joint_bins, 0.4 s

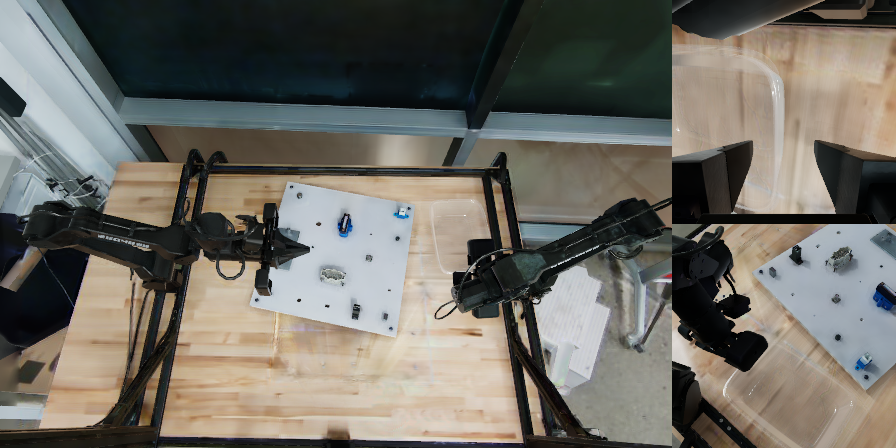R joints 21 63 31 -65 22 17, 128 -21 69, 4 -40 -92, -8 91 -40, 48. Camera 473 314 1055, 1 -43 -90, -100 -3 0

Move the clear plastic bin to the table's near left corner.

121 130 119 141 129 120 152
